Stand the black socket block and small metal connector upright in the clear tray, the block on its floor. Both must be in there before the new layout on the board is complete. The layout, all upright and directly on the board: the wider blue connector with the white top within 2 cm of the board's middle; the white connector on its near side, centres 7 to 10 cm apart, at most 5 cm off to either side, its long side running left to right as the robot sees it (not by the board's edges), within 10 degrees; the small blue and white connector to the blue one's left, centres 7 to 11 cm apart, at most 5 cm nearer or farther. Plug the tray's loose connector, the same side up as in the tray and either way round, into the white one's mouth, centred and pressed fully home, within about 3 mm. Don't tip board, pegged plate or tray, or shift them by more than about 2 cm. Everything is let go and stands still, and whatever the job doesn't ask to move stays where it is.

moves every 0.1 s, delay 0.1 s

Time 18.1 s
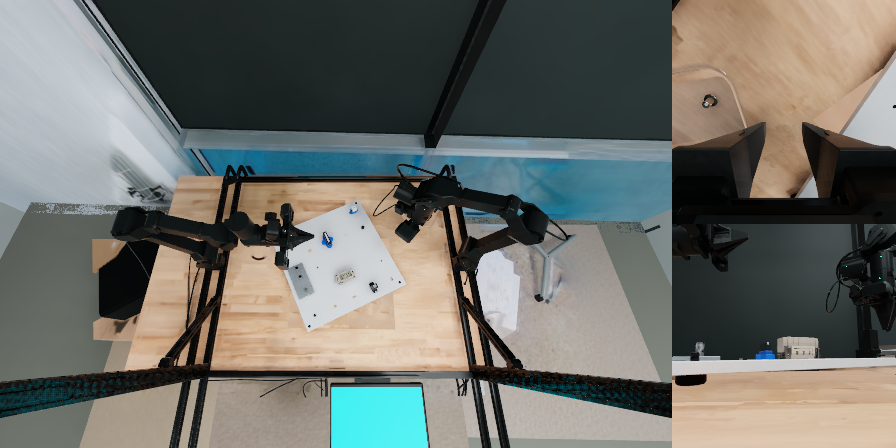C566 R567733345500600500431500428032

R457499441498516500500
R457499442498516500500
R457498442499515500500
R460498446499514501500
R464498450499513501500
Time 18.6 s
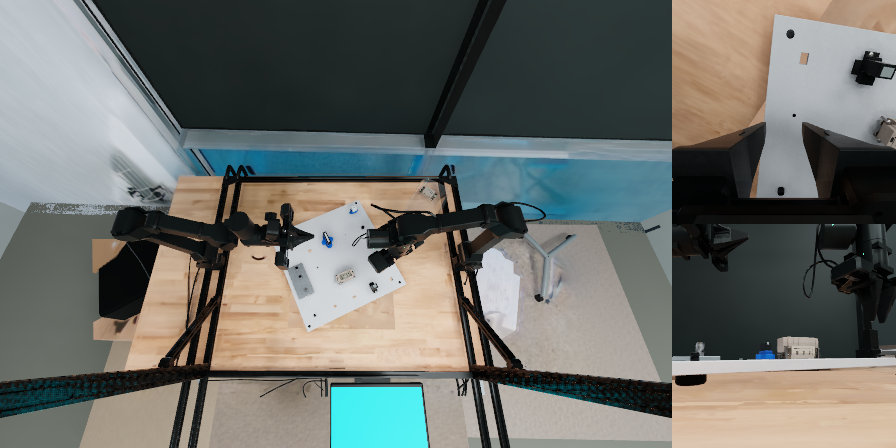C566 R546733316501600500415501448032

R475499466499510500500
R483499477499506500500
R493500491
R497500497
hold
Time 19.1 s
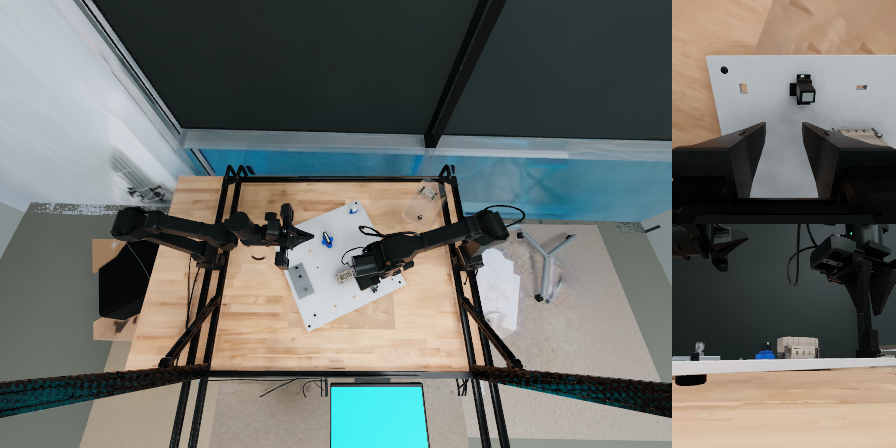C566 R536733304501600500409500459032

hold
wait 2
R496499492
R492499484
R490508481
R490517484
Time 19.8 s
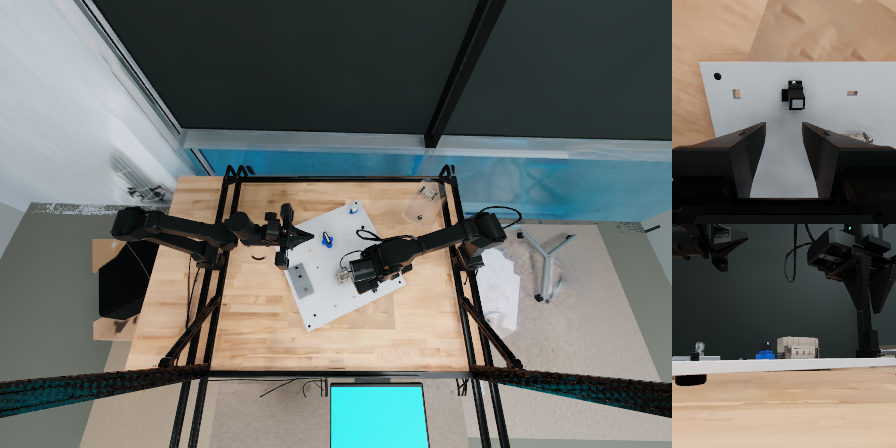C566 R534733300501600500409501458032

R494524492
R497525497
R499519500
R500512500
R500505500500500500468
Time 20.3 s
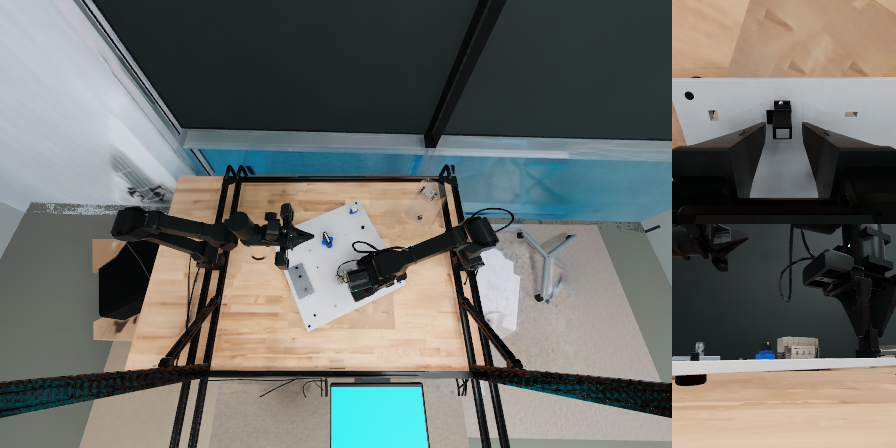C566 R532743297501600500409501458032

R500502500500500500468
R500500500500500500480
R500500500500500500485
R500500500500500500485
R500500500500500500485
R500496500
R500490500
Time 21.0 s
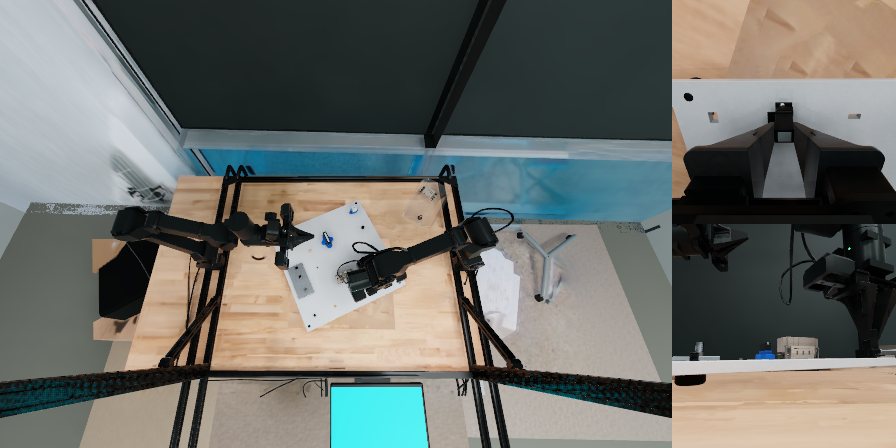C566 R533744297501600500409501458016

R500480500
R500473500
R500477501
R501485501
R501493500
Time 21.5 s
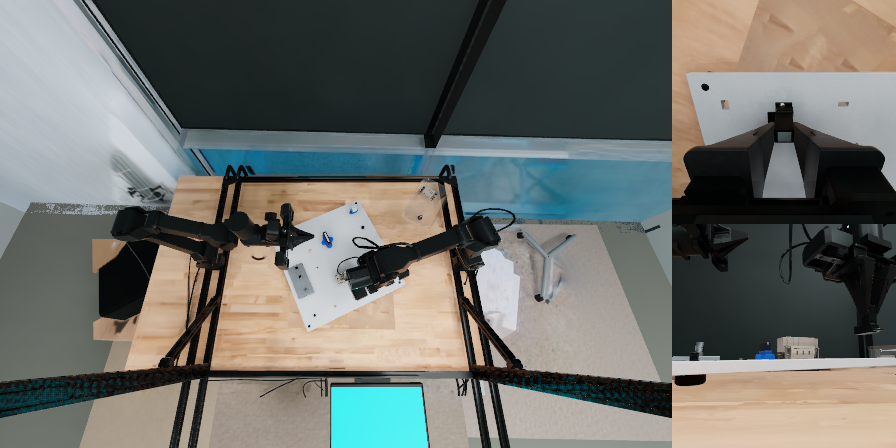C566 R532735297501600500409501459016

R500497500
hold
hold
R504500506
R509500513
R520501530
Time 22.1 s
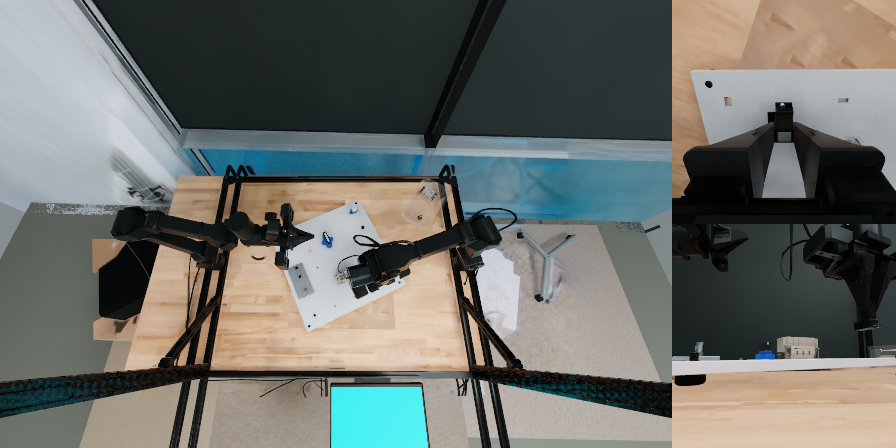C566 R533733298501600500409501459016

R529502543
R536502553
R538502557501500499490
R540502560
R540502560
